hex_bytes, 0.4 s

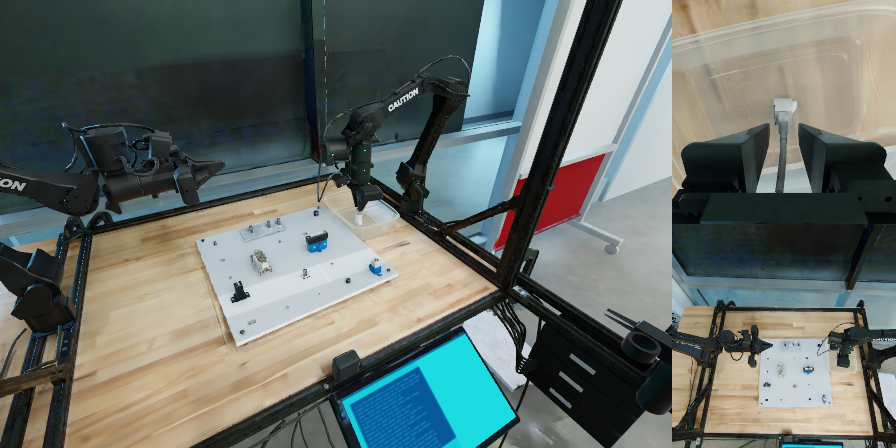R 69 473 849, 0 100 -2, 31 -1 -95, 24. Camera 536, 0 53 85, 100 0 0

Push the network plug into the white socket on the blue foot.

8027FE83B802804812FFF
